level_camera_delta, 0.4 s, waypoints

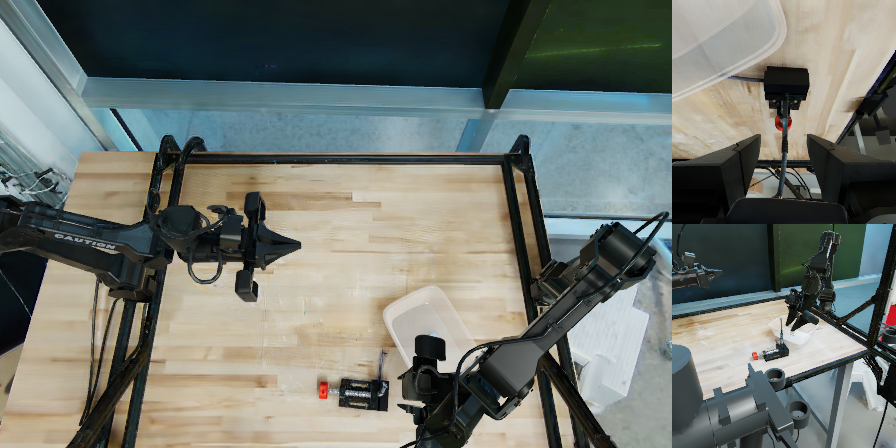R 126 911 84, -58 81 5, -6 2 -100, 42. Camera 1032, 0 90 43, 100 0 0

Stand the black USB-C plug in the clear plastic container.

R500510500500501497499
